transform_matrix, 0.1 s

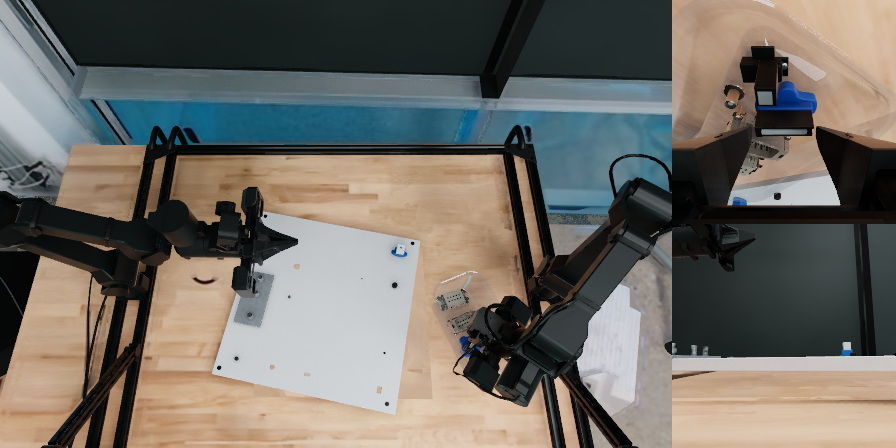R 173 127 51, 34 -22 -91, 55 83 1, 53. Camera 456 316 1024, 1 -42 -91, -100 -2 0
matrix: -0.759 0.555 0.340 0.173 0.509 0.832 -0.220 0.127 -0.405 0.006 -0.914 0.051; gripper: 0.053

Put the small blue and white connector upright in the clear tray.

matrix: -0.762 0.552 0.338 0.177 0.508 0.834 -0.217 0.122 -0.402 0.006 -0.916 0.083
